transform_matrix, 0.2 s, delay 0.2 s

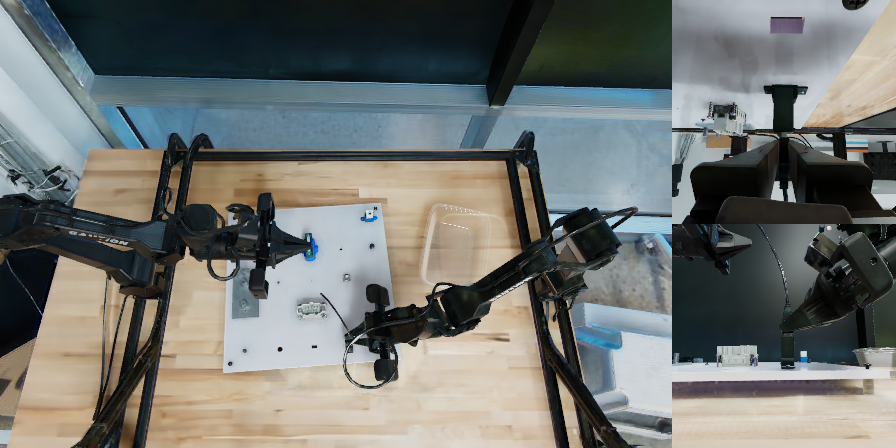R 458 119 85, 85 5 -53, -6 100 -1, 7. Camera 486 304 1036, 0 -42 -91, -100 1 0
matrix: -0.528 -0.058 0.847 0.458 -0.035 0.998 0.046 0.119 -0.849 -0.005 -0.529 0.085; gripper: 0.007

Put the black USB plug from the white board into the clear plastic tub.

matrix: -0.515 -0.092 0.852 0.458 -0.051 0.996 0.076 0.118 -0.856 -0.004 -0.518 0.094; gripper: 0.000
